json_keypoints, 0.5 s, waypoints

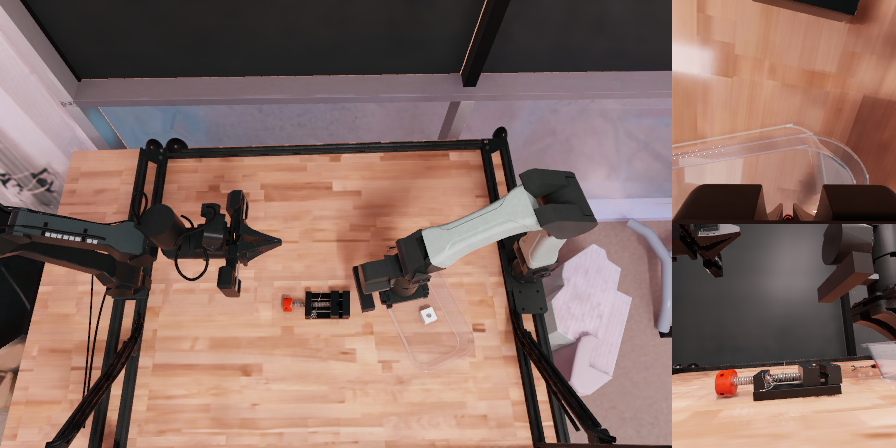R 255 47 36, 1 1 -100, 18 -98 -1, 8. Camera 448 340 1055, -2 -41 -91, -100 2 1
{"arm": {"points": [254.4, 46.2, 156.0, 252.9, 60.7, 36.1, 257.9, 33.5, 35.9]}}

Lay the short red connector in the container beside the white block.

{"arm": {"points": [253.2, 47.3, 154.5, 250.2, 67.9, 34.6, 257.9, 27.3, 34.5]}}
